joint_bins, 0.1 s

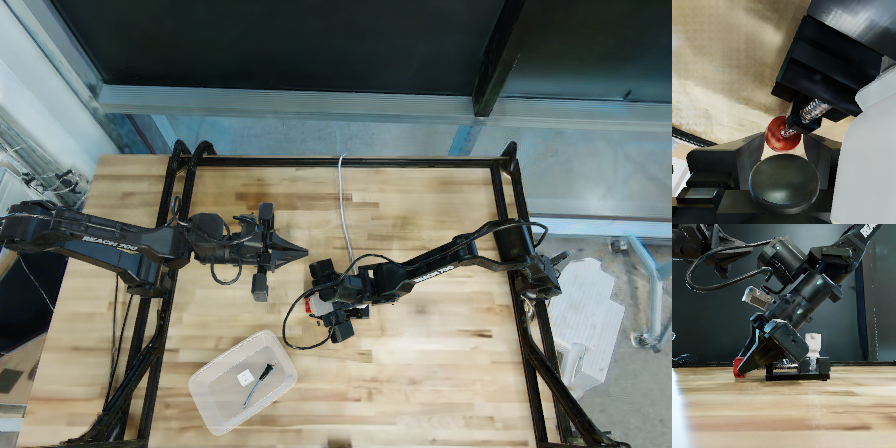R joints 7 124 74 3 5 -20, 534 50 29, 69 0 -72, -31 91 -29, 39. Camera 478 305 1039, 0 -42 -91, -100 -1 0

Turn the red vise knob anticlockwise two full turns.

127 128 129 128 126 173 88
